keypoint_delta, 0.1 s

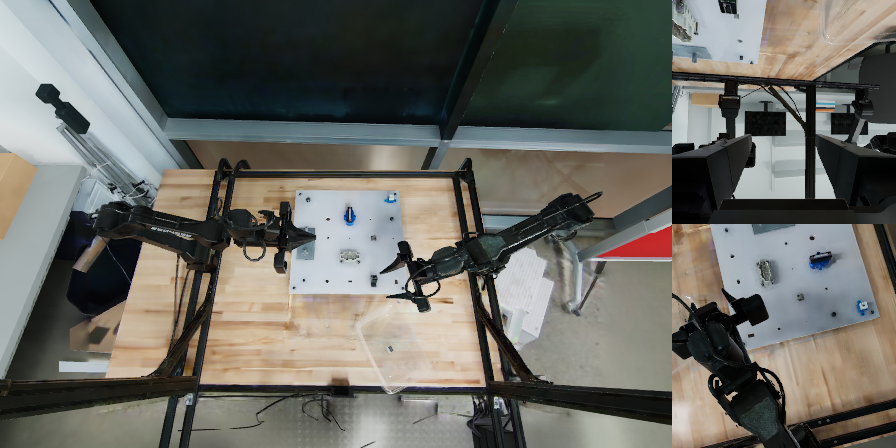R 132 838 206, -90 40 -19, 21 1 -98, 61. Camera 1041, 0 91 42, 100 1 0

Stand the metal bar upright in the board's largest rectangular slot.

R501504485505511490507512502
